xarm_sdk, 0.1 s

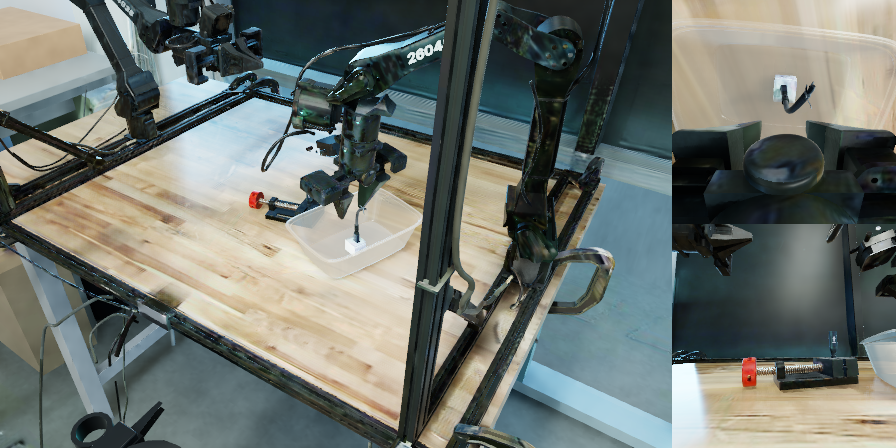R 290 77 85, 10 -2 -99, 27 96 1, 42. Camera -108 737 601, 44 -68 -58, -84 -55 0
arm.set_servo_cartesian([289.6, 77.2, 85.5, 179.6, 5.9, 164.2])
arm.set_gripper_position(449)

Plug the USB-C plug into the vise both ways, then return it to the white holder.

arm.set_servo_cartesian([290.0, 77.2, 83.1, 180.0, 5.1, 163.8])
arm.set_gripper_position(443)
